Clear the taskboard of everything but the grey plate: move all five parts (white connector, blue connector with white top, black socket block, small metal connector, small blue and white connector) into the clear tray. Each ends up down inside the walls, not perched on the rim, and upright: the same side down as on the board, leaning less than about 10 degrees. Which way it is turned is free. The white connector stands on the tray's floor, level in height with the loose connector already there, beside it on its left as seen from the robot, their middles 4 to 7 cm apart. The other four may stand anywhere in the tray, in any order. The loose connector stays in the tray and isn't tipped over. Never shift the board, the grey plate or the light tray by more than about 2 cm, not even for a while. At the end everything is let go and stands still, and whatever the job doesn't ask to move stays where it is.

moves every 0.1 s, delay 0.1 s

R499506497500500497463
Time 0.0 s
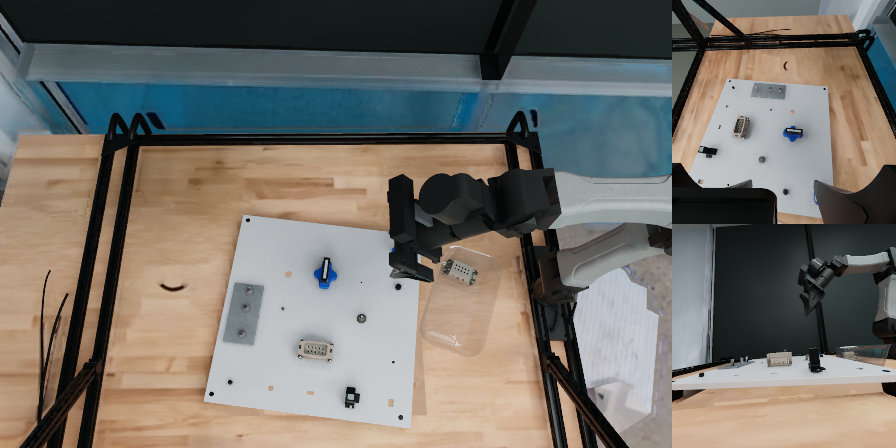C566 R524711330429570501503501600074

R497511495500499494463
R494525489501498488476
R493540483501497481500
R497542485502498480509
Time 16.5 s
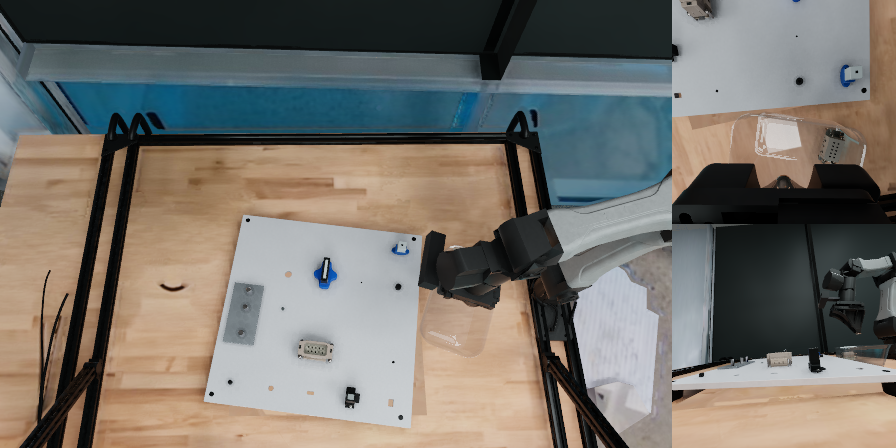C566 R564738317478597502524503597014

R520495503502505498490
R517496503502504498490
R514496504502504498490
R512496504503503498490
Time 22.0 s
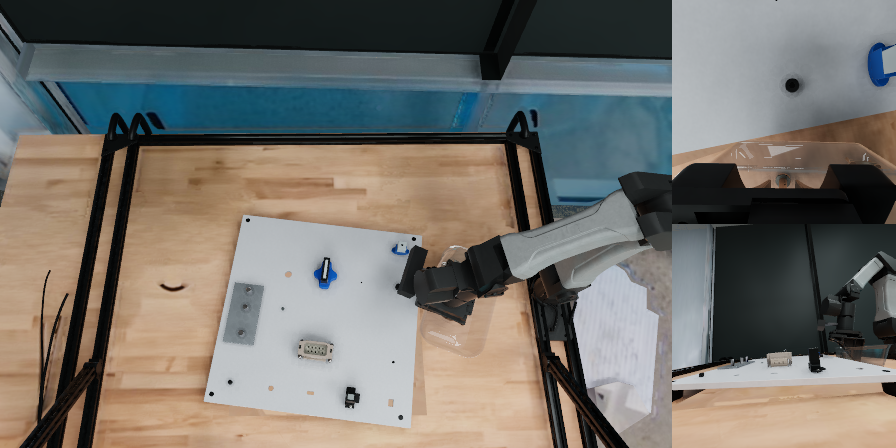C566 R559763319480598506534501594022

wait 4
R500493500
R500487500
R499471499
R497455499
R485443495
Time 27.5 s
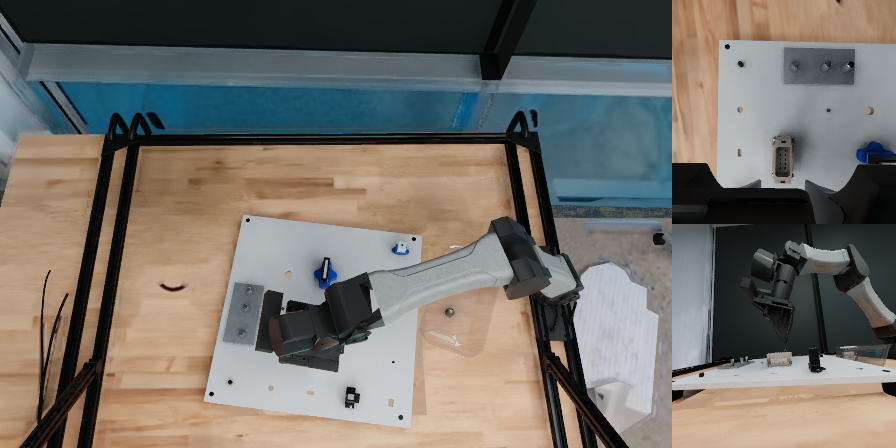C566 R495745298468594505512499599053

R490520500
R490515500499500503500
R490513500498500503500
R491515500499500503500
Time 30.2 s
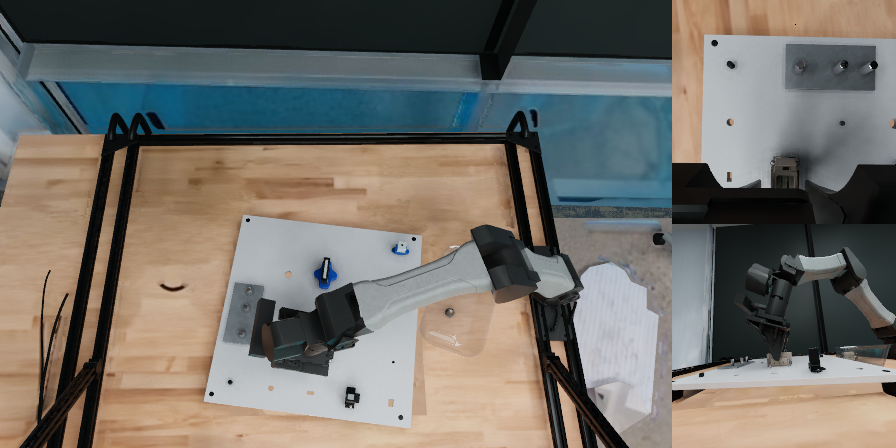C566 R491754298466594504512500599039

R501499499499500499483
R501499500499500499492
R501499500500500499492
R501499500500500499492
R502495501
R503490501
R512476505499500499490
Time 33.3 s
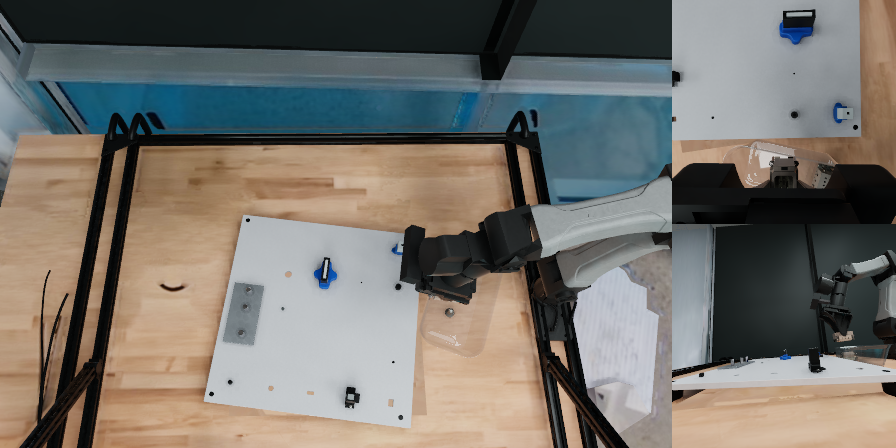C566 R555740324467594504517501599030

R529514510
R521525505
R510528502
R498519499499498505490
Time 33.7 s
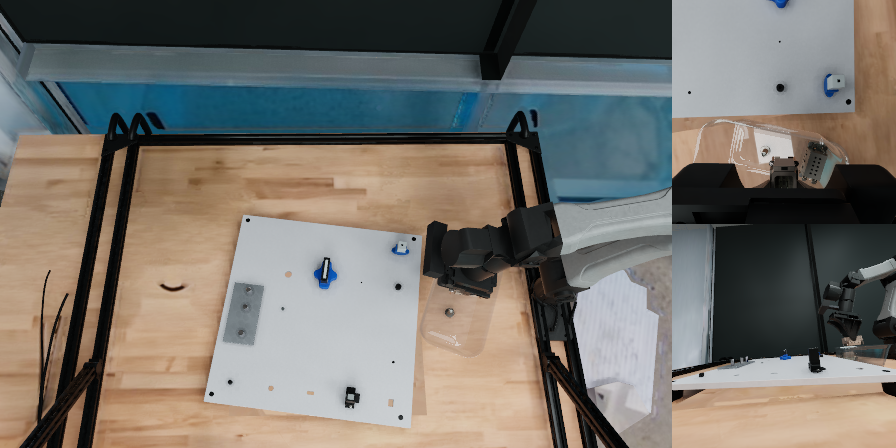C566 R566748326472596505516500599030

R489514498498499508490
R484512498498499509490
R485514498499500509490
R488510498499499507490
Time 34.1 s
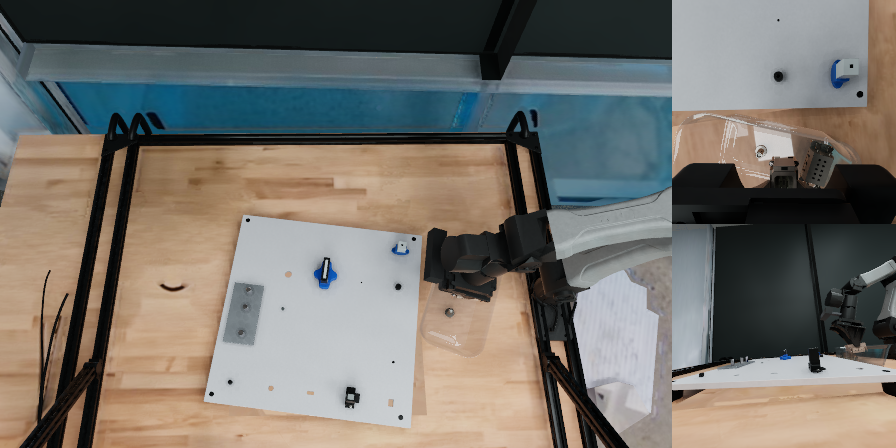C566 R566753327471596504516501599030

R488508498499499507490
R488507498499499507490
R489508498499500506490
R491509498499500505490
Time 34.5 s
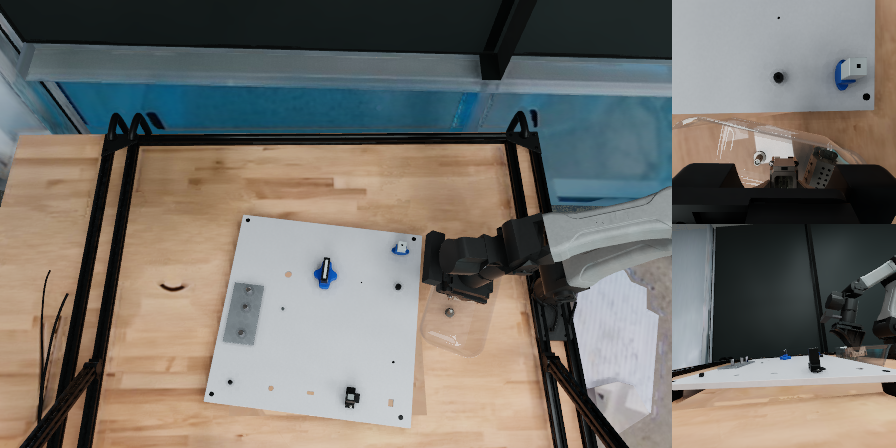C566 R565756327470595504516501599030

R491506498499500505490
R491506500501500506490
R491506501502501506490
R491505501502501505490
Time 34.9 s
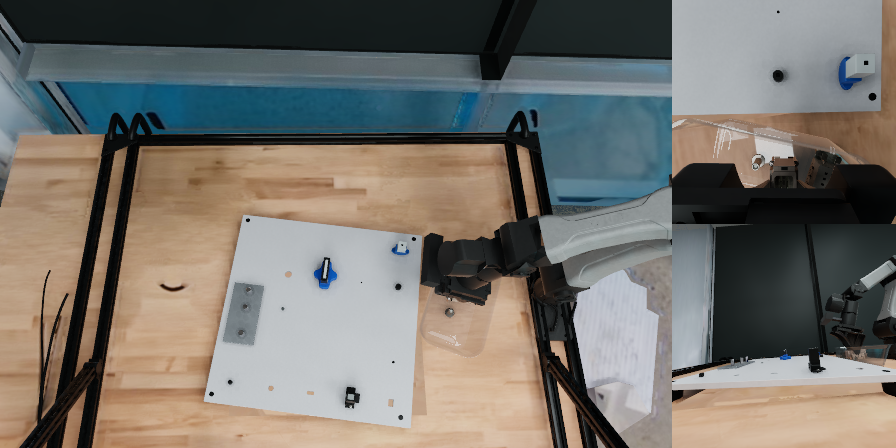C566 R565759327470595504516501599030

R491503501502501505490
R491501501502501505490
R492500501502501506490
R493500501502501505490
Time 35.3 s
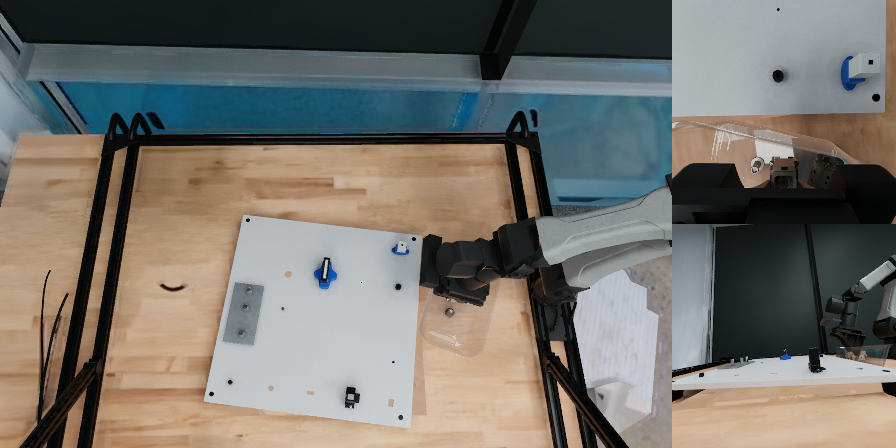C566 R564759326470595504516501599030

R493500501502501505490
R494499501501501505490
R494498501501501504490
R496498500500501503490
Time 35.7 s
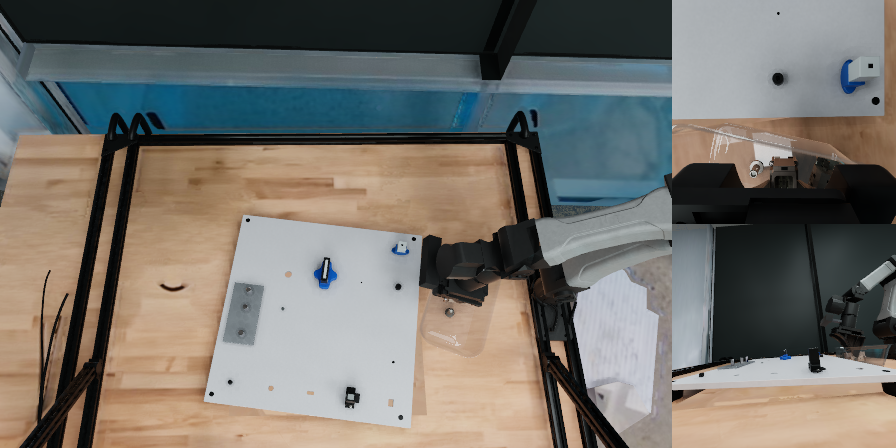C566 R563760327468595505516500599030

R497498500
R499498500
hold
hold
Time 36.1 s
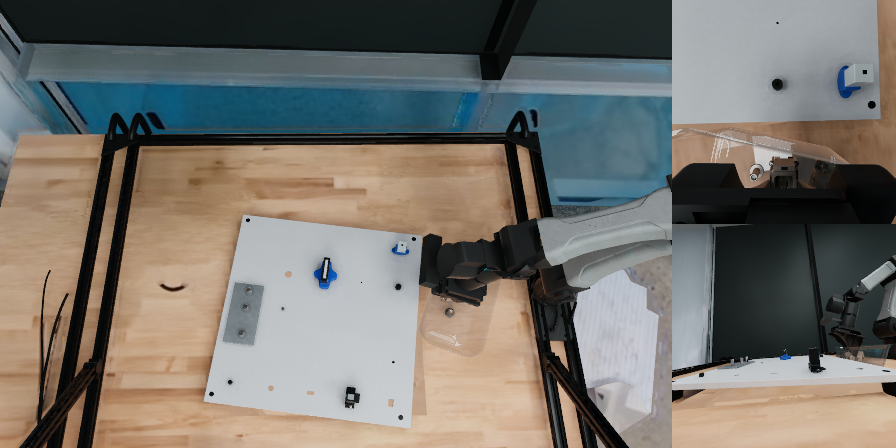C566 R562760327465594506516500599030

hold
hold
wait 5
R502500499500500499514
R502500499500500499511
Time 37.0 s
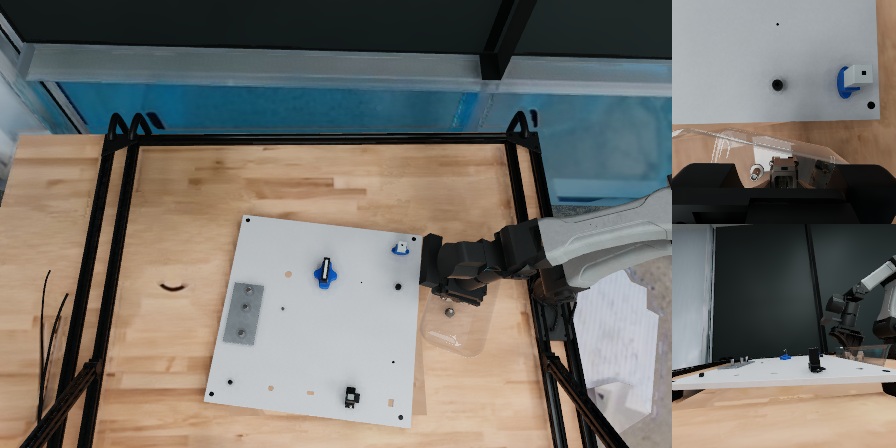C566 R562759327465594506516500599031

R502500499500500499508
R501500500500500499495
hold
hold
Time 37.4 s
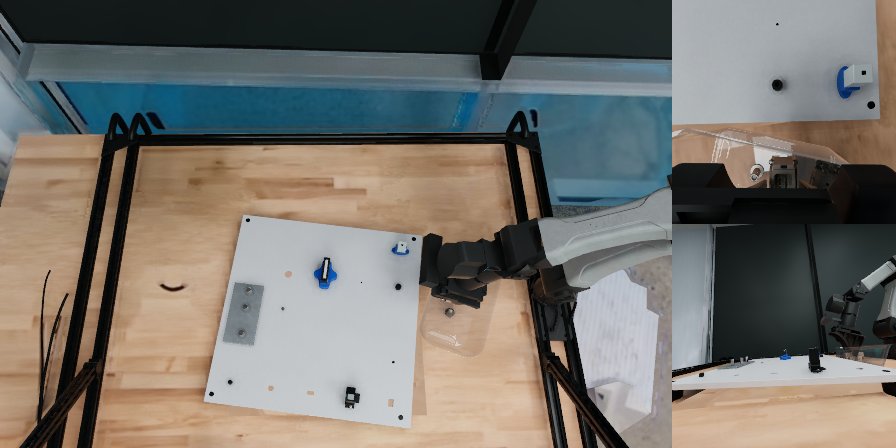C566 R562759327465594506517500599039

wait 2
R502494500
R503488500
R499472500
R493456500
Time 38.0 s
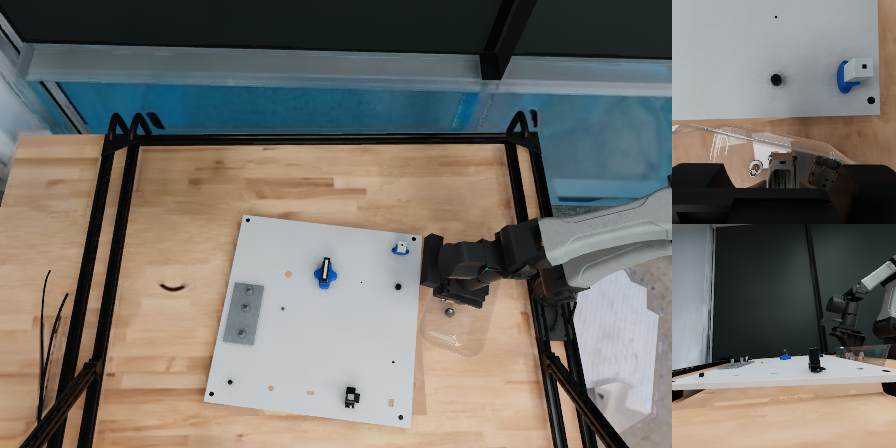C566 R564758327468595506517500599039

R474451502500500504528
R464455504500499503528
R460473506501499501516
R460488508501498500500
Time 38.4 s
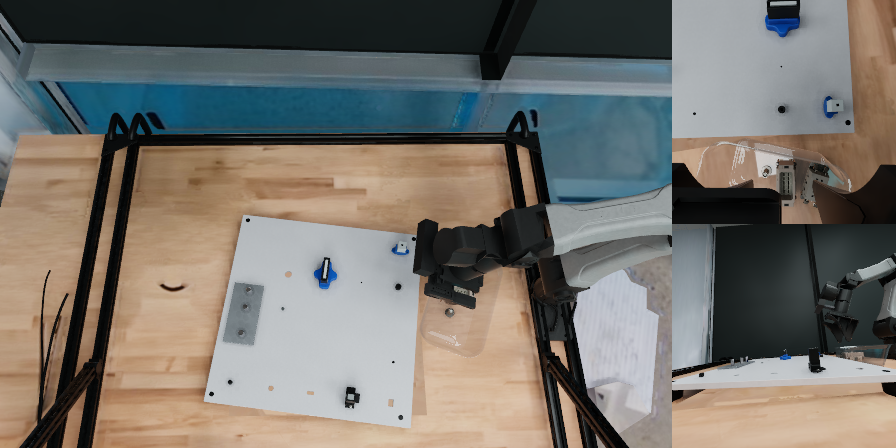C566 R552743328462592506518501598068

R460496508501496501500
R466496506501496502500
R458493505500496506500
R450492505500495509500
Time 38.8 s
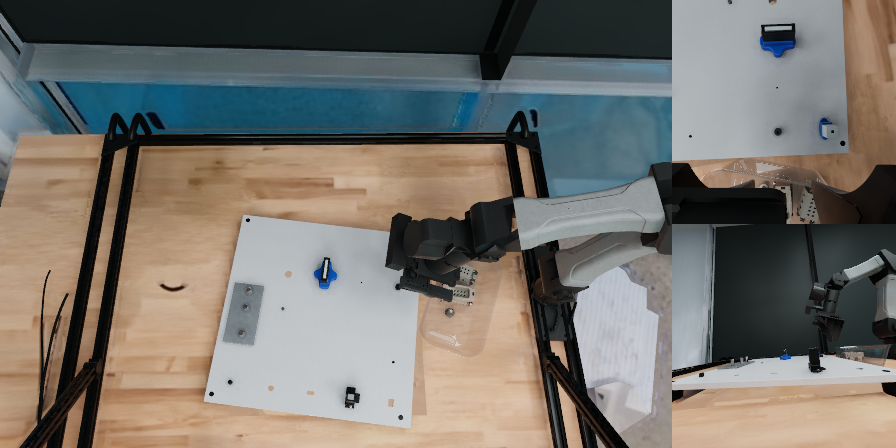C566 R545743330466594507518499598068

R441492506500496510500
R448493505500496510500
R448493505500495510500
R447493505500495510500
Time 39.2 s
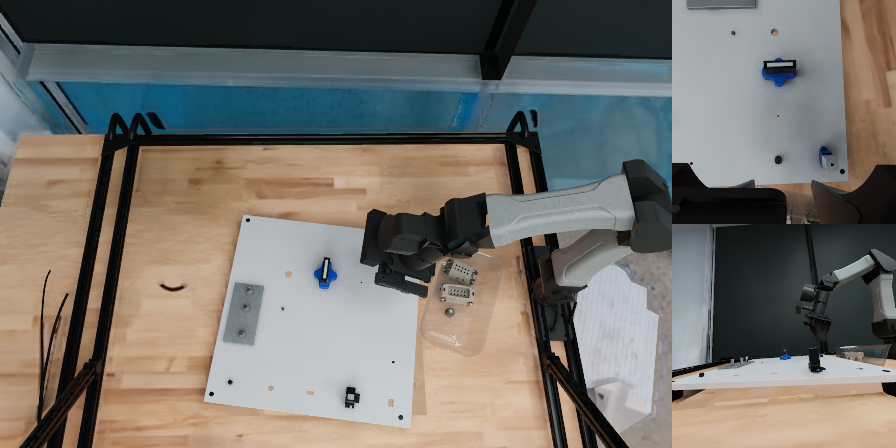C566 R534743332463593508517499599068

R441493506500495510500
R448494505500496509500
R452494505500496509500
R456494505500496508500
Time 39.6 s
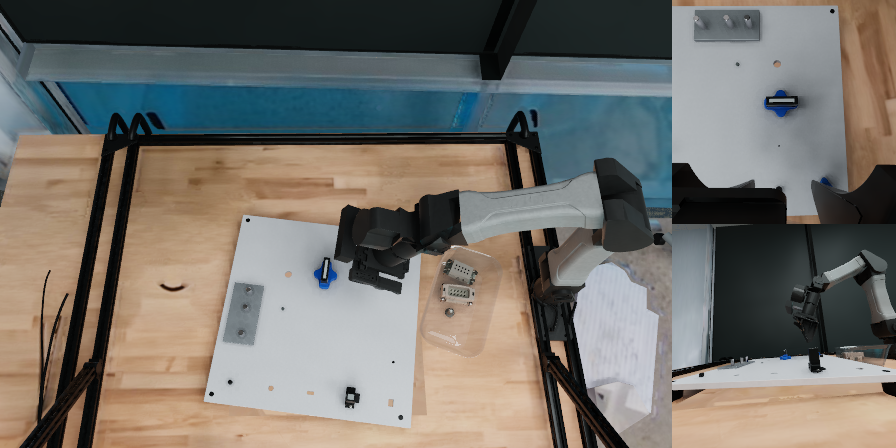C566 R521742334459591508515499599068

R457495505500496508500
R460496505500496507500
R466497504500496507500
R470497503499496506500
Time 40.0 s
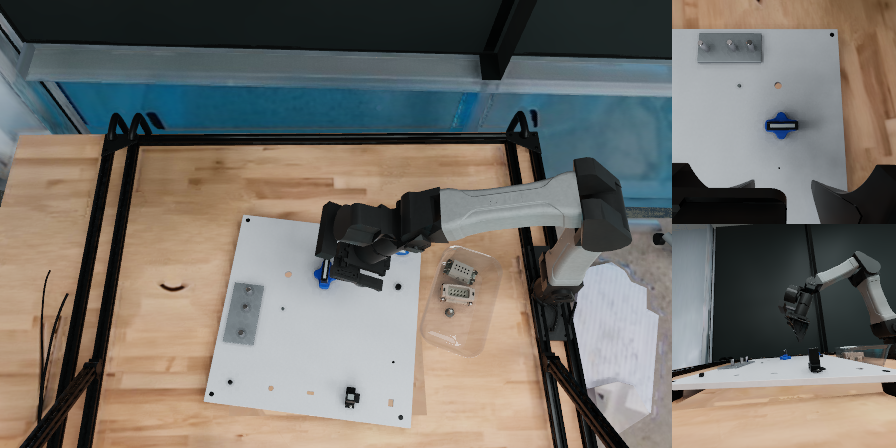C566 R512742335456590508515499599068

R473497503499496506500
R474497503500496506500
R475497503500497506500
R476497503500497505500
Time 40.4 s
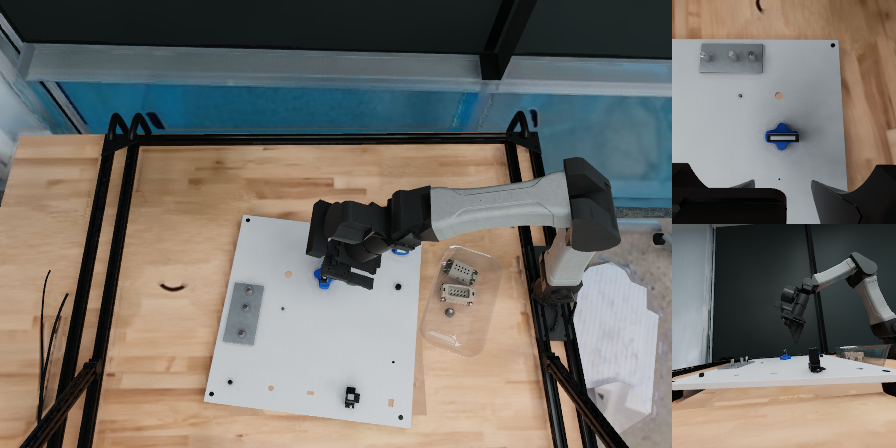C566 R509742335455589507514499599068

R475497503500497505500
R477498503500497505500
R482499503500497505500
R485499503500497504500
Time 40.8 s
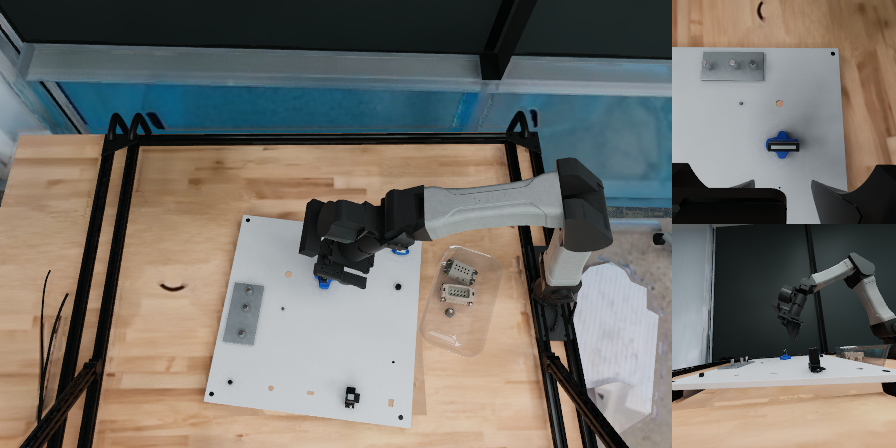C566 R506741336454588507514499599068

R485499503500497504500
R485499503500497504500
R485499503500497504500
R487499502500498504500
R491499501500498503500
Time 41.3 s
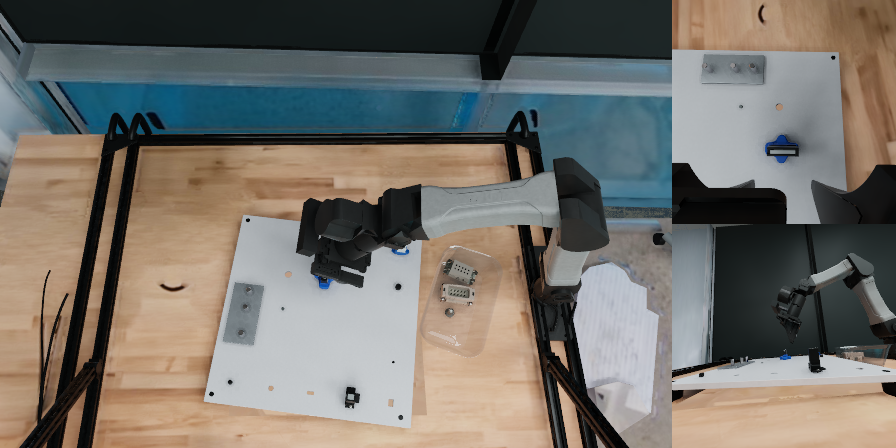C566 R504742336452588507512499599068

R495498500
R497499499
hold
hold
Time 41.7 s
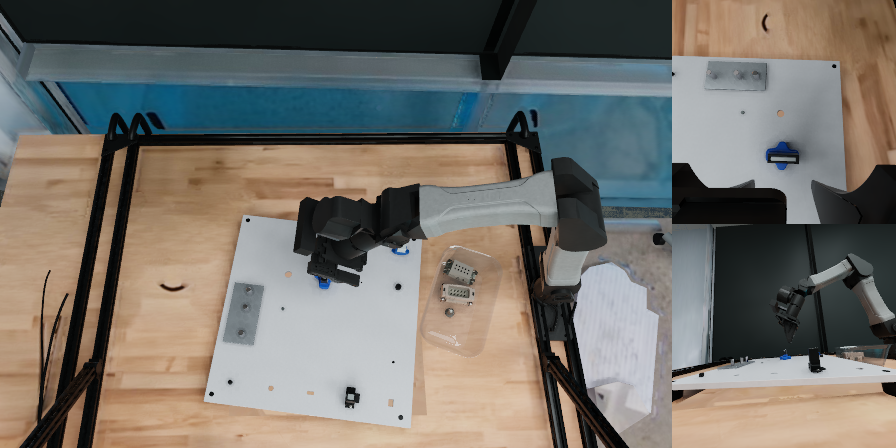C566 R502741336450586506511500599068

R502501500
R502501500
R502501500
R502501500
R502501500
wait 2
R499505500
R497510500
R493517501500501499500
R490521501
R489521501500502500500
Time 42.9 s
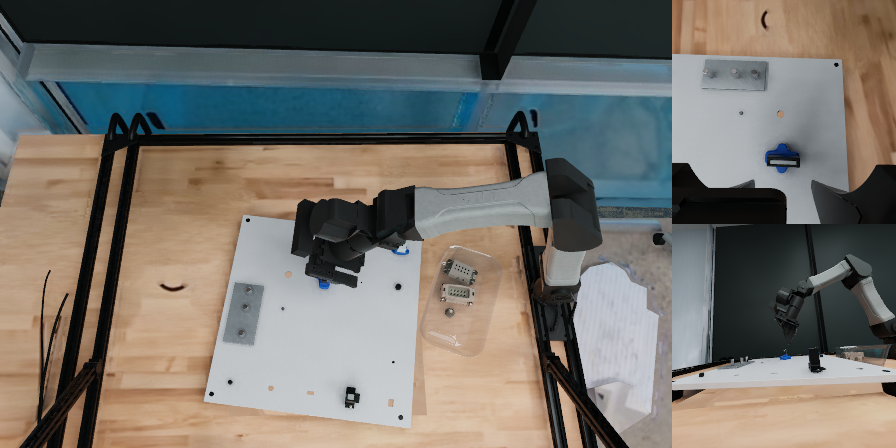C566 R501745337451587506511500599068

R490516501
R491512501
R492510501
R493510501
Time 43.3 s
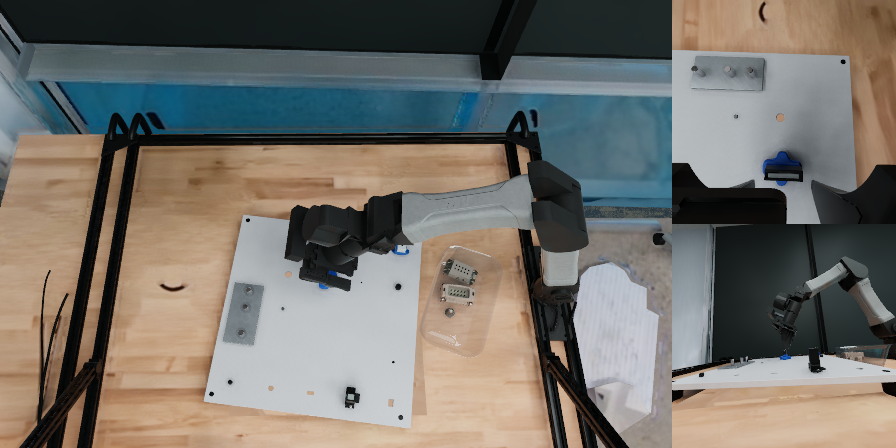C566 R499749337452587506511500599068

R494511501
R494511501
R496509501
R496507501
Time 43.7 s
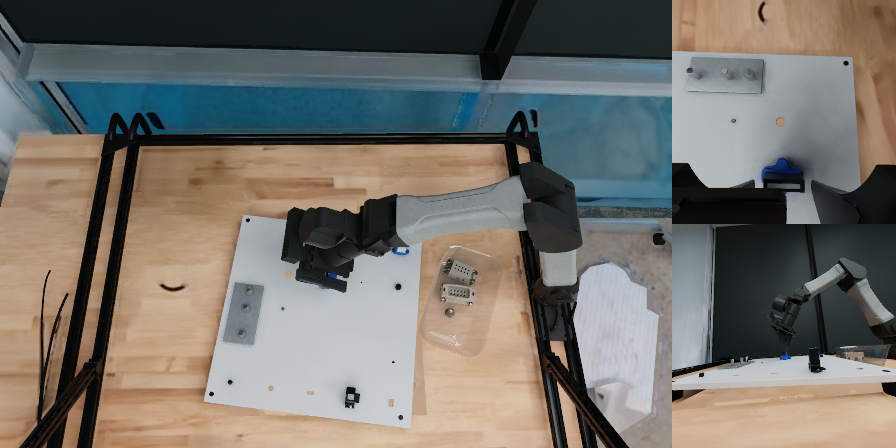C566 R497751337451587506511500599068

R496506501
R497505501
R498504501
R498503501
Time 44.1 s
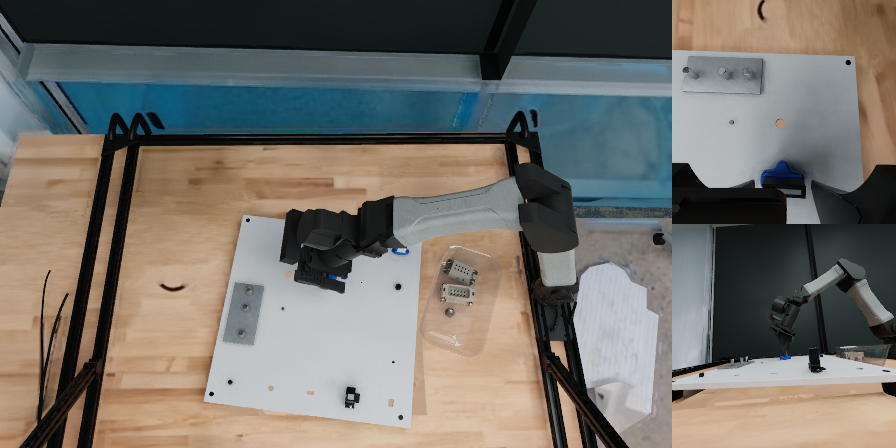C566 R496753337451587506511500599068

R498502501
R499503501
R499503501
R500502501
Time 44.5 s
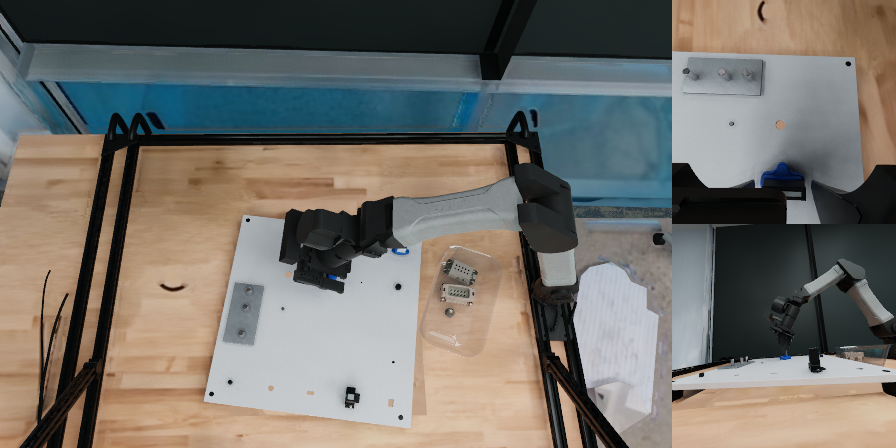C566 R495753337451587506511500599068

R501502500
R502502500
R502502500
R502502501
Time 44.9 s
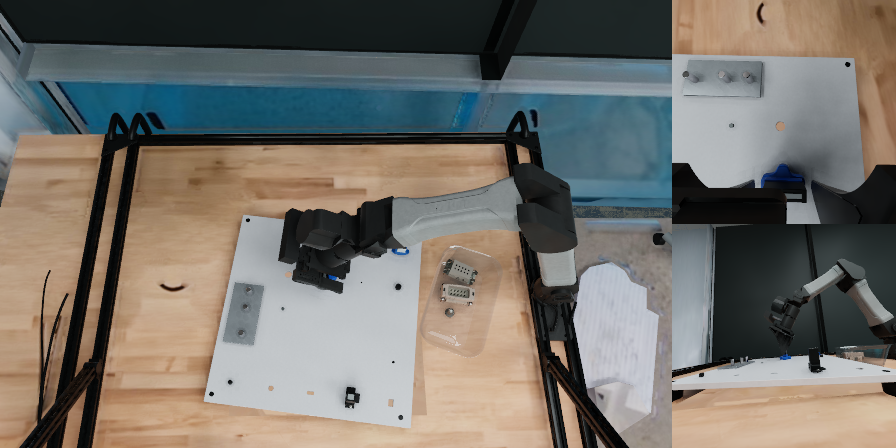C566 R495753337450587506512500599068

R502502501
R502502501
R502502501500500499469
R502502501500500499469
R502502501500500499482
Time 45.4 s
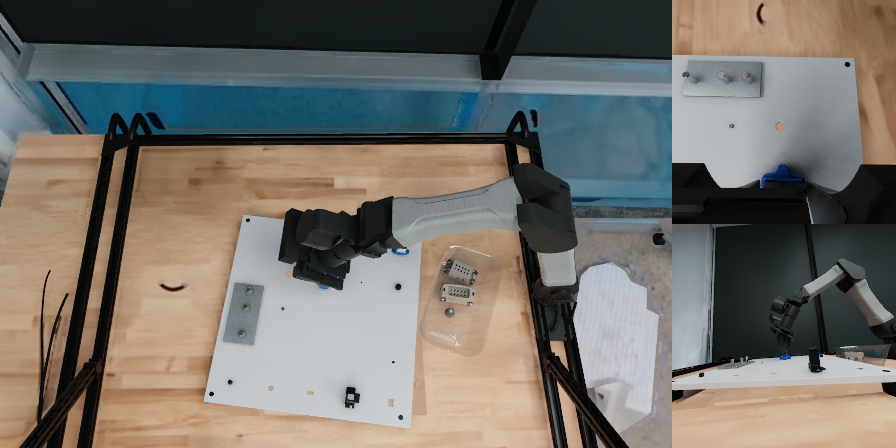C566 R495753337450586506512500599050

R504500501500500499493
R504500501500500499493
R504500501500500499493
R505495501
R506490500
R514476497501501499490
R522462494
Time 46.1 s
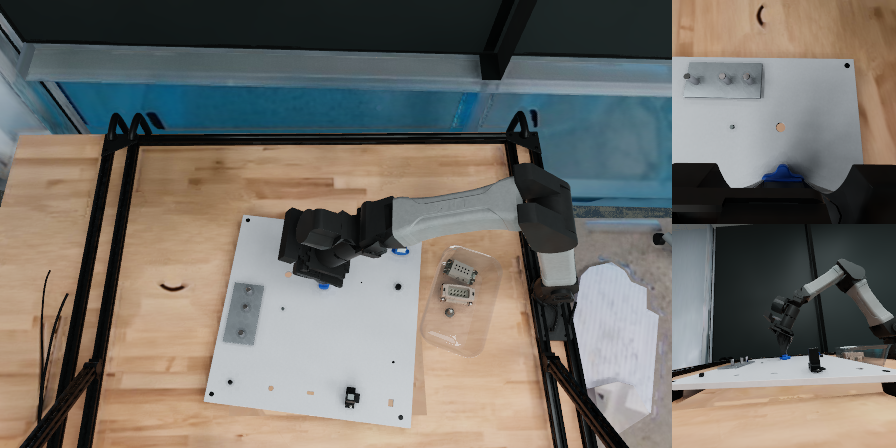C566 R495753337450586506512501599045

R539452487501502499490
R550444482501503501490
R556454477501503501490
R556470476
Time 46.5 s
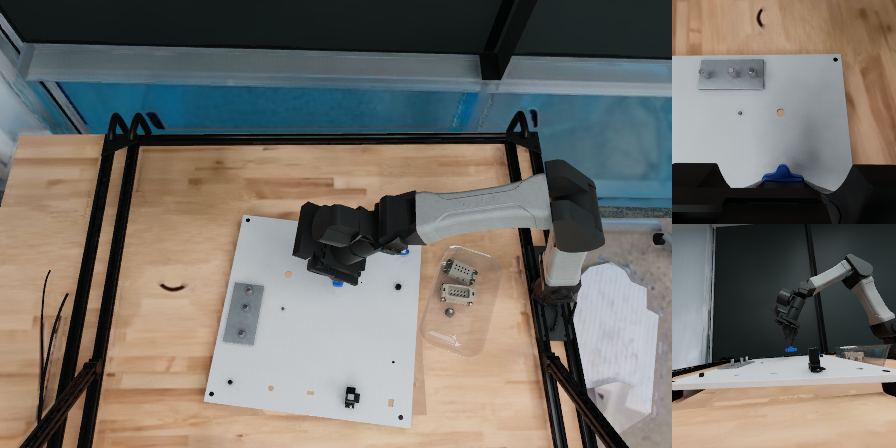C566 R505740333449586507515500599044

R554486479501503498490
R541494487501503497490
R540493488502503498490
R540490486502503500490
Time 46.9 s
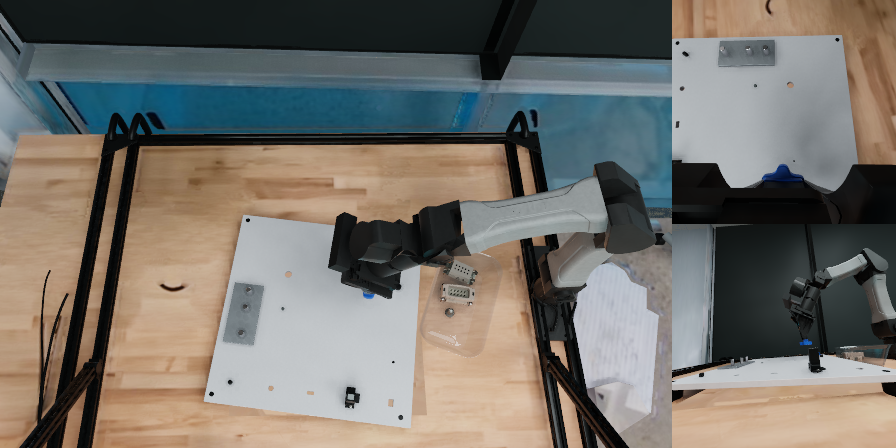C566 R518740327451587509517500599044

R547488483501503501490
R538487486
R538488487501503501490
R540492488501504501490
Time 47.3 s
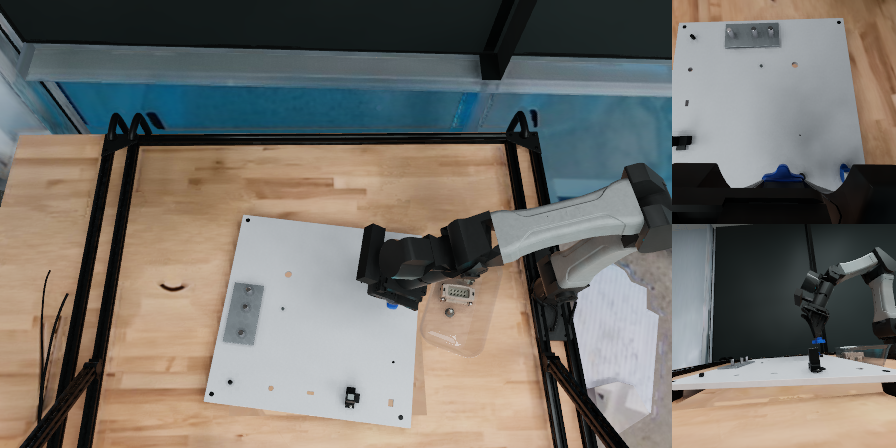C566 R528739322450586509518500598044

R548495485502504500490
R539494490501503499490
R537496491501503500490
R539501491501504500490
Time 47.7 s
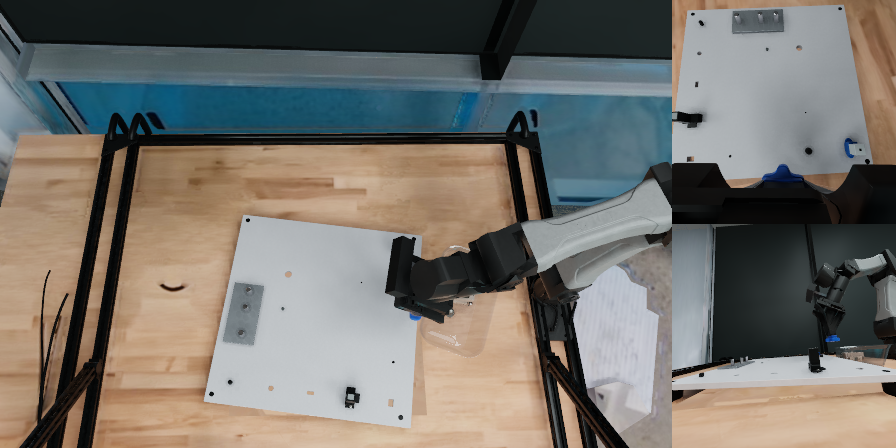C566 R538738317449586511520500598044

R537503492502503499490
R530509494
R521515498
R515524500
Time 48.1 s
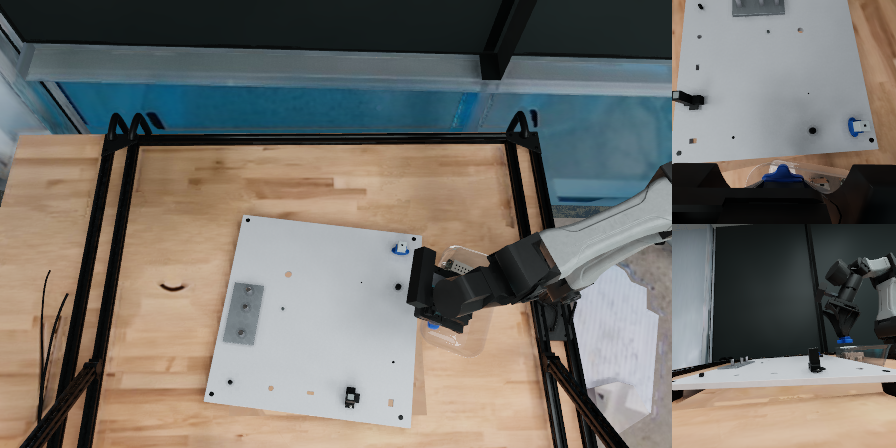C566 R547742314451586512522498598044

R506522498500501503490
R495512497498500506490
R490507495498500508490
R488505494498499508490
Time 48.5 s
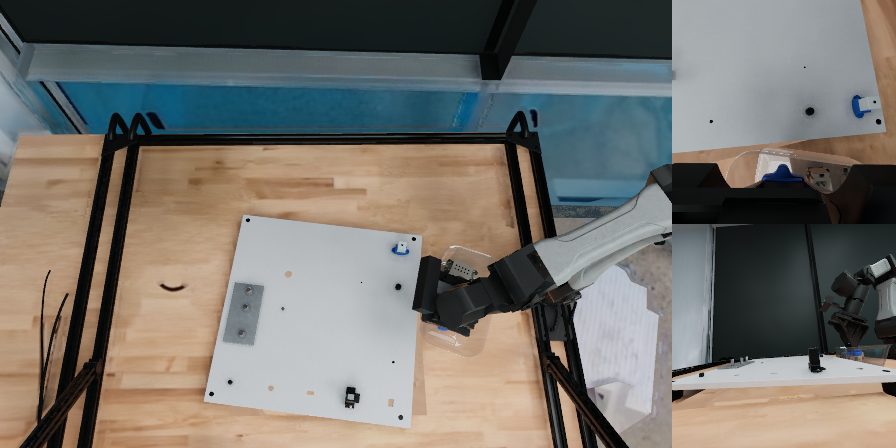C566 R552752315455588514523496597044

R490506495498499506490
R492504496499499505490
R493503496499499504490
R494503495498499503490
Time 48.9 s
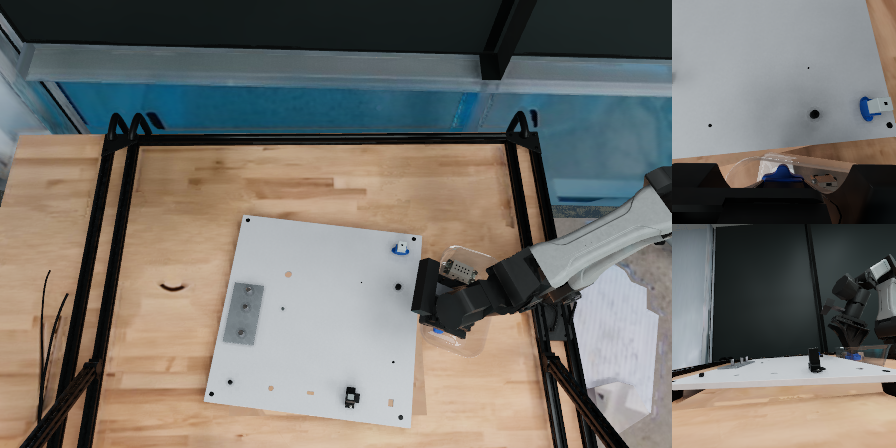C566 R551755314452587514523497597044

R495504495498498502490
R496505495498498502490
R497506494497497502490
R497503494497497502490
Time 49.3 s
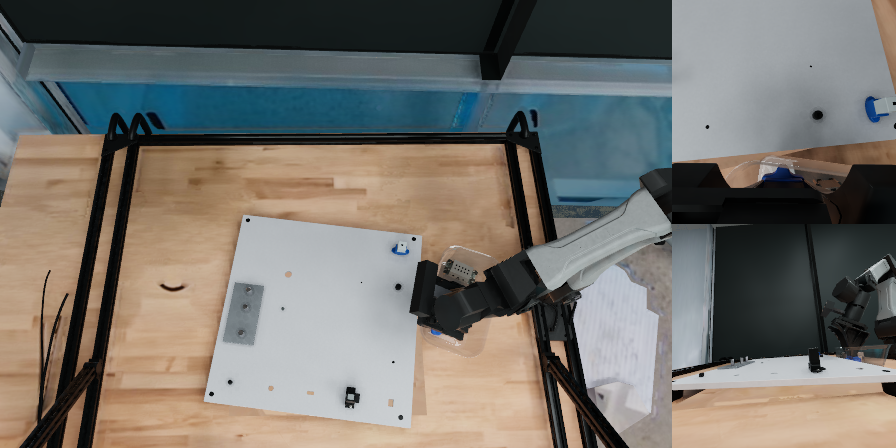C566 R551757314452587514523497597044

R497500494497497501490
R496497494497498501490
R497497494498498501490
R497496494498498501490
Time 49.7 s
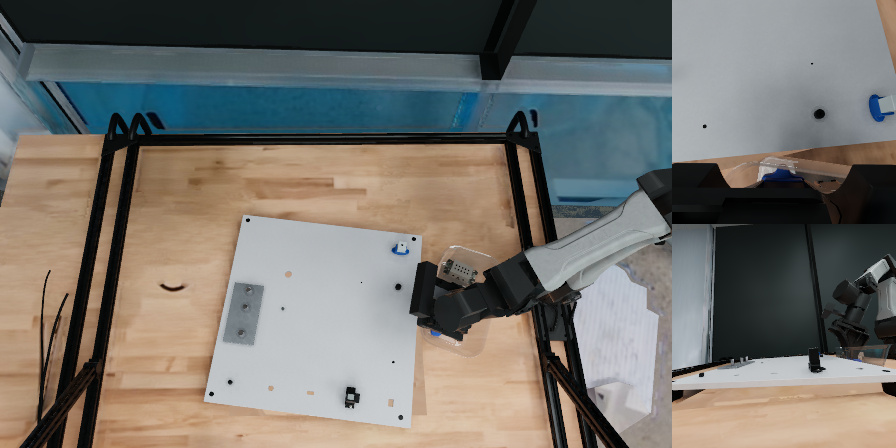C566 R551759314452587513523498597044

R497496494498497501490
R497496495498497501490
R497496495498498501490
R497496496
R497496498499499502504
R497496498500499502490
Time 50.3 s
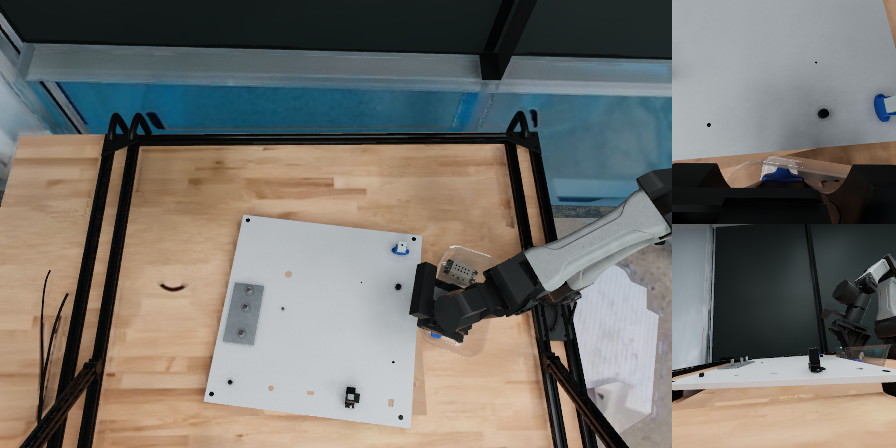C566 R551759313452587511522500598044

R497496499500499502493
R498497500500499501493
R498497500500500501493
R498497499
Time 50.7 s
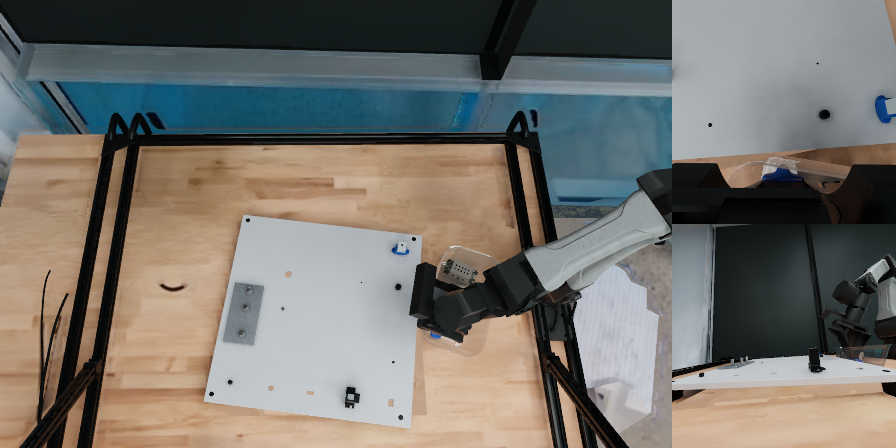C566 R551759313452587511521500598044

R498497499
R498497500
hold
hold
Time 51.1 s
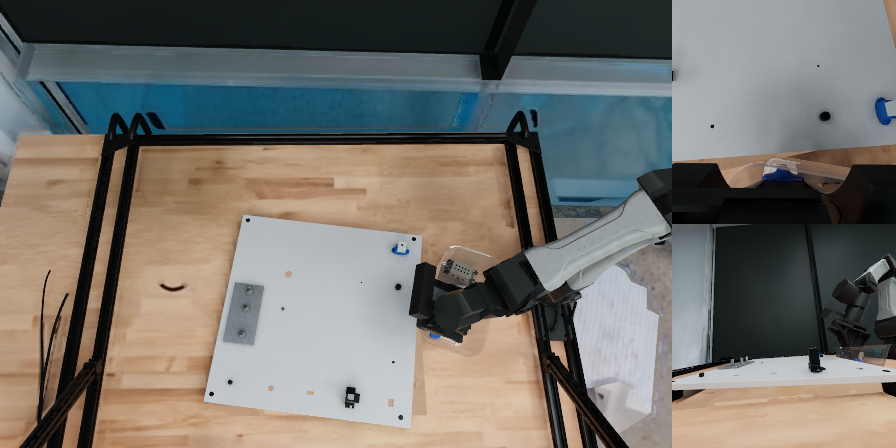C566 R550758313451587510521500598044

hold
hold
R501500500500500500514
R501500500500500500511
R501500501500500500508
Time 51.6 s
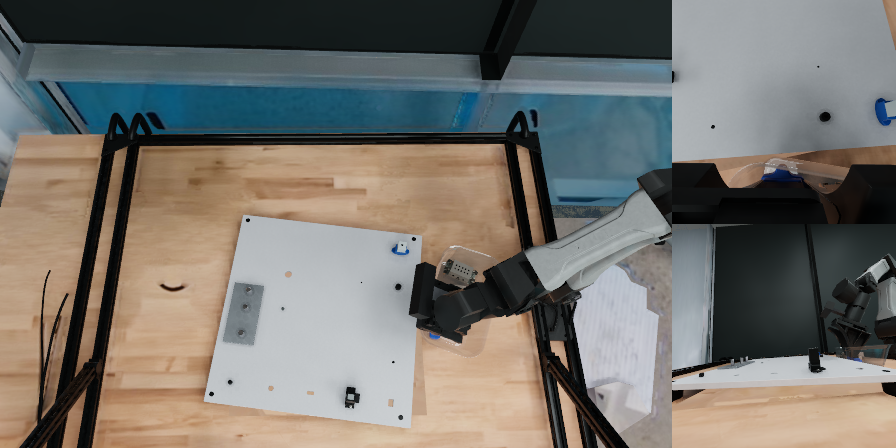C566 R550758313451587510521500598060

R501500501500500500495
hold
hold
R501502501
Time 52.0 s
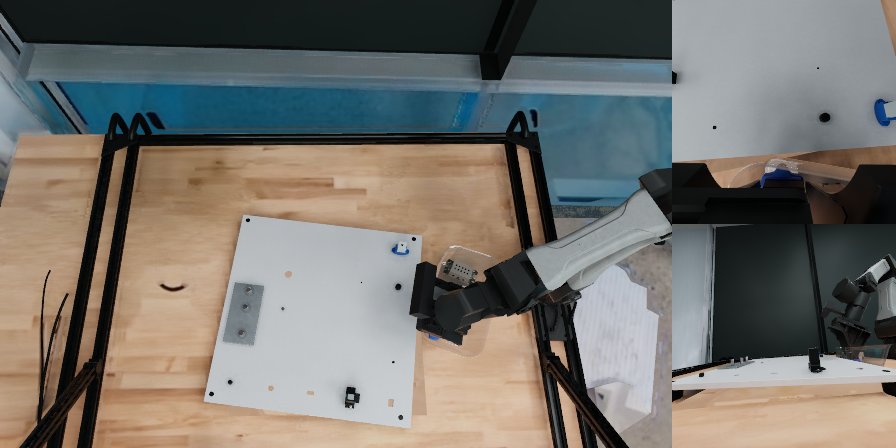C566 R550757313450586510521501598054

R501502501
R503496500
R505490500
R504475496
R504462493
R493460482501500496479
R485466475502501494479
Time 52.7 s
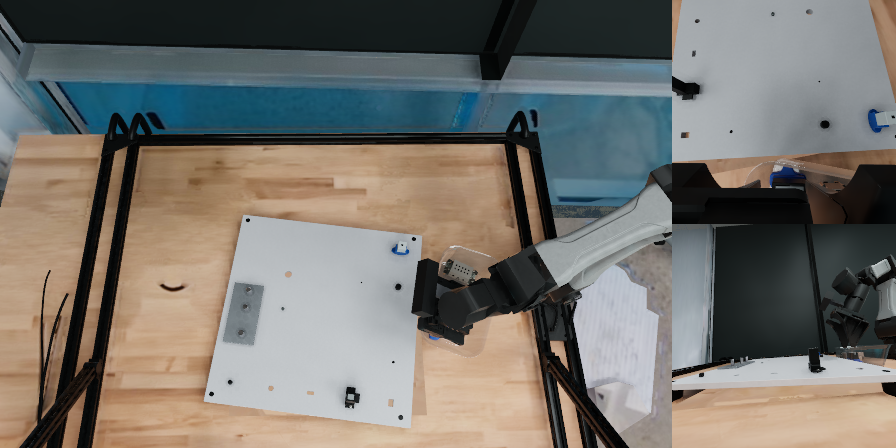C566 R546745309446584507518504598044

R481485474503501490490
R482502477504501487509
R485510480505501487500
R492511486504502489500
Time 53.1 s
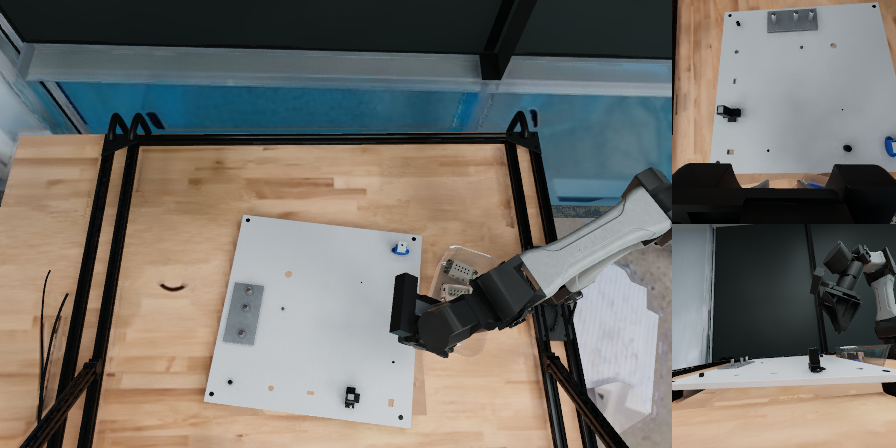C566 R535739299449586506516503599032

R489508482502501490500
R486507479502500490500
R479507473502500489500
R487509477501500490500
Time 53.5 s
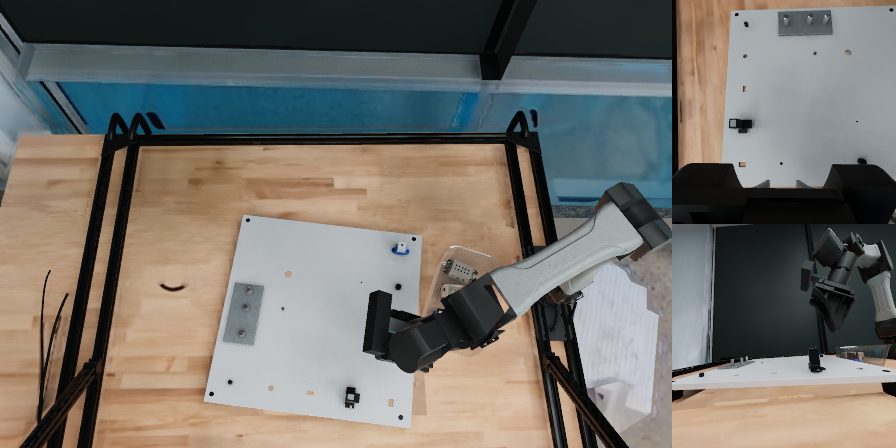C566 R526738292452588506515501599032

R489510478501499489500
R492511480502499488500
R489511478502499488500
R492513480502499489500
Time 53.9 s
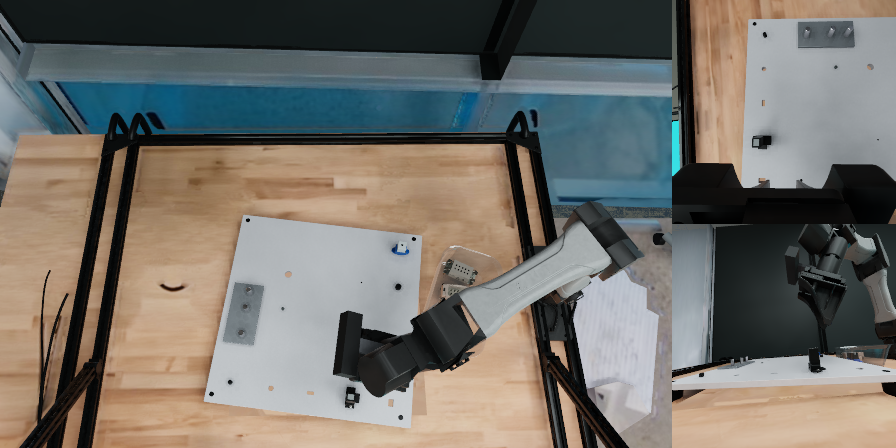C566 R518737285455589504513502599032

R501514487502500489500
R504514491503500489500
R504514493503500490500
R503514492502500490500
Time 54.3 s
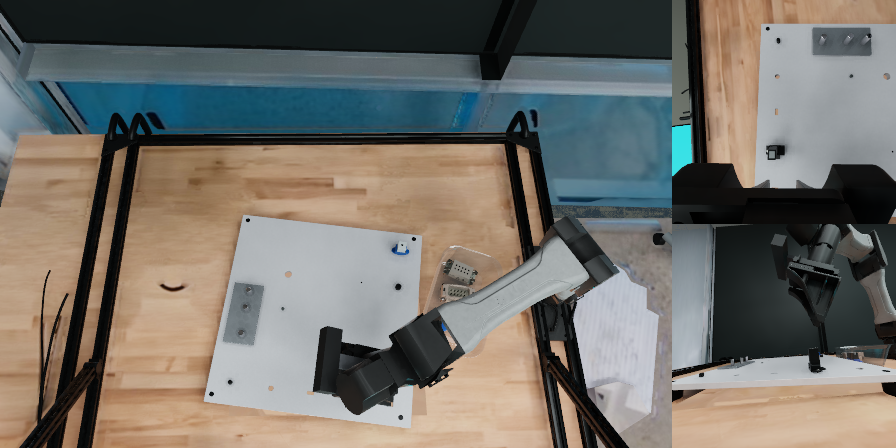C566 R512736280458590503512502599032

R505515493502500491500
R506515494503500491500
R506516494503500491500
R505516493503500491500
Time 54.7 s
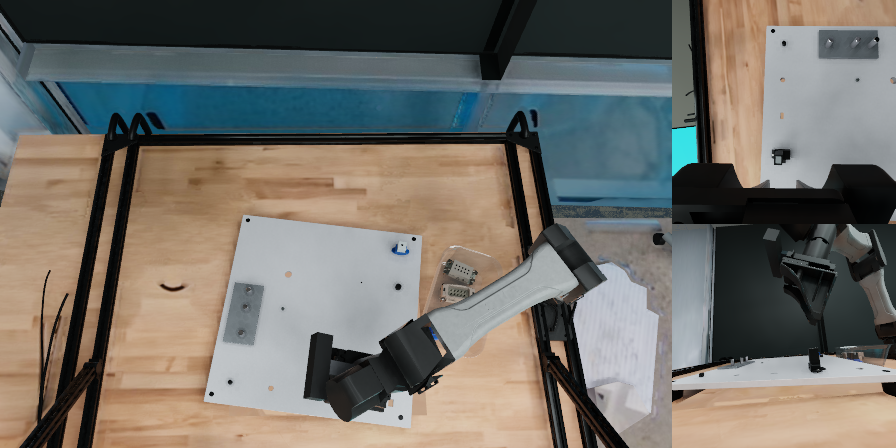C566 R511736278459591502511502599032

R505516494503500491500
R507516496503501491500
R510516498503501492500
R511516500503501492500
